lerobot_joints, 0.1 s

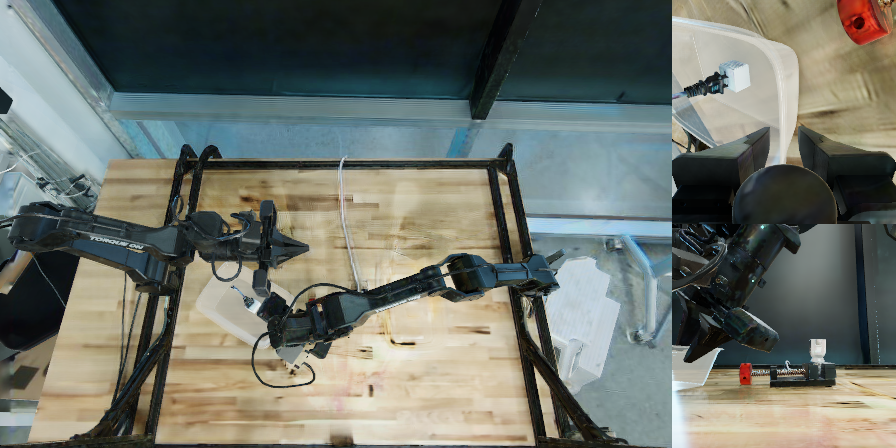R joints 15 146 126 -38 17 -53, 605 114 58, 57 -14 -81, -71 41 -58, 23. Camera 469 304 1018, 1 -43 -90, -100 -1 -1
{"j1.pos": 15.4, "j2.pos": 145.6, "j3.pos": 126.2, "j4.pos": -38.0, "j5.pos": 16.6, "j6.pos": -52.7, "grip.pos": 29}

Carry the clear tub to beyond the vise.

{"j1.pos": 15.9, "j2.pos": 142.9, "j3.pos": 124.5, "j4.pos": -39.3, "j5.pos": 17.0, "j6.pos": -52.2, "grip.pos": 31}
